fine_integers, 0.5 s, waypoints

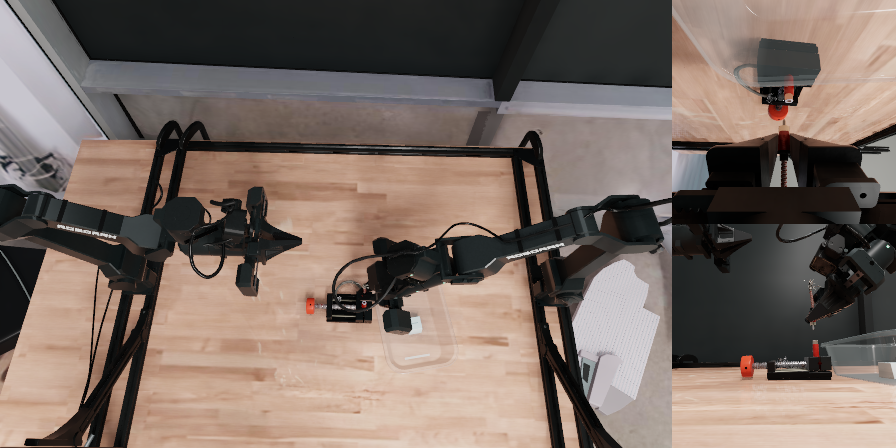R 416 44 105, 73 9 -67, -13 99 0, 10. Camera 460 326 1039, 2 -43 -90, -100 -3 0
41586,4418,10471,-1441,23047,669,1046

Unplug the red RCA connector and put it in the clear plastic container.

40487,4009,11708,-1552,23661,492,0
